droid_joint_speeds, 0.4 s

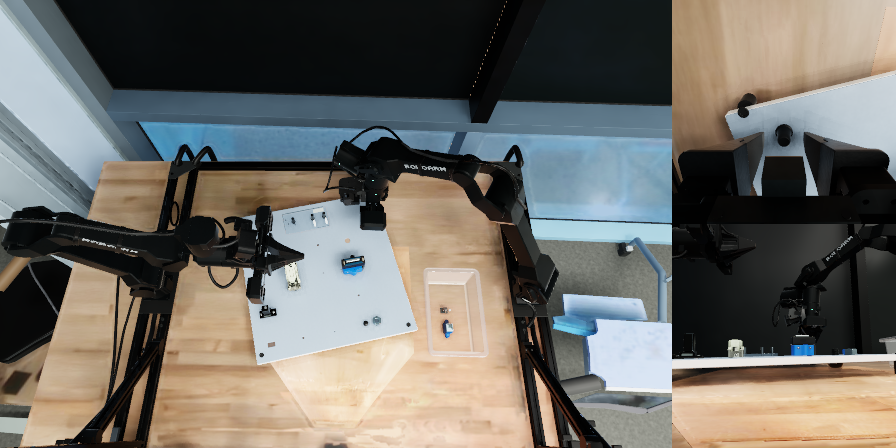R joints -30 127 101 -61 -2 -30, 384 -213 50, 8 0 -100, 0 100 0, 36. Camera 449 311 1053, 2 -43 -90, -100 -2 -1

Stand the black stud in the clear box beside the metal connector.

[0.01, 0.00, -0.01, 0.01, 0.02, 0.01, 1.00]
